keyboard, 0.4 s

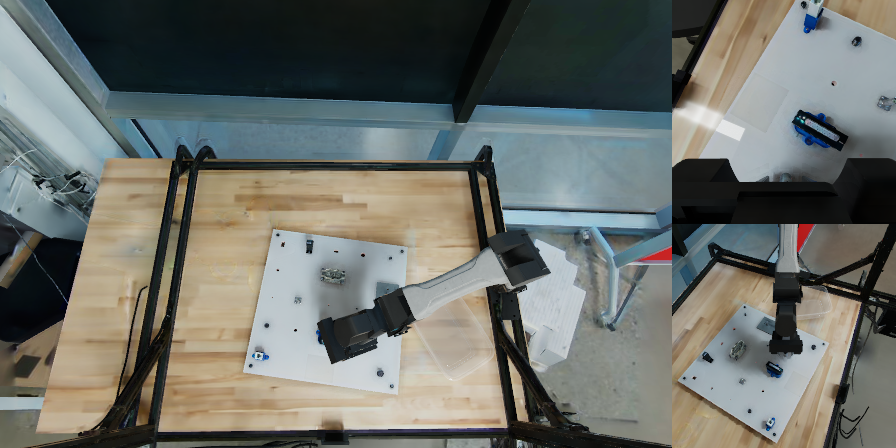R 73 1004 117, -43 89 -16, -36 0 93, 40. Camera 1052, 2 92 39, 100 -3 0

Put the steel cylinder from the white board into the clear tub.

-
